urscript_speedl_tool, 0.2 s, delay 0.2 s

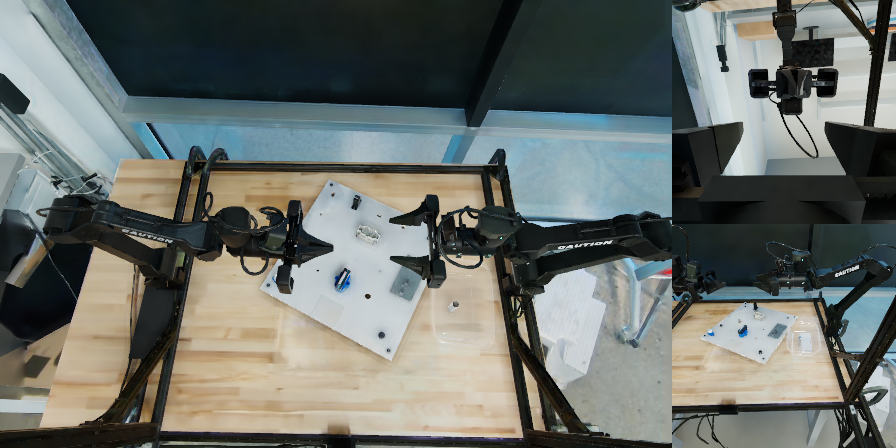R 120 716 307, -100 1 4, -5 -7 -100, 80. Camera 1023, 0 90 43, 100 0 0

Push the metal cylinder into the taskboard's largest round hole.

speedl(in_tool([0.165, 0.043, -0.142, -0.61, 0.57, -0.32]), a=5)
rq_move(43)
